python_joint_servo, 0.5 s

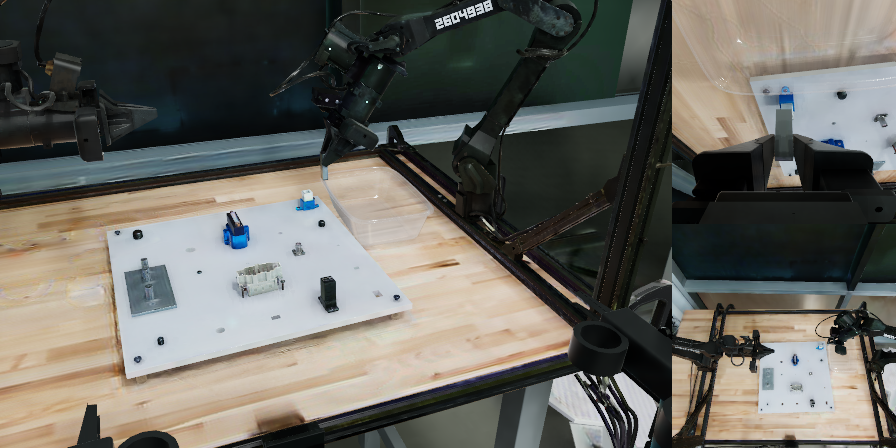R joints -33 64 43 -39 -16 -24, 250 -108 120, 54 -2 -84, 8 100 2, 16. Camera 573 850 522, -30 -83 -47, -94 34 0
arm.servo_j([-0.582, 1.122, 0.746, -0.686, -0.280, -0.422])
arm.gripper.move(0.016)

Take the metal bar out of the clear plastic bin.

arm.servo_j([-0.537, 1.706, 1.216, -0.542, -0.193, -0.282])
arm.gripper.move(0.000)
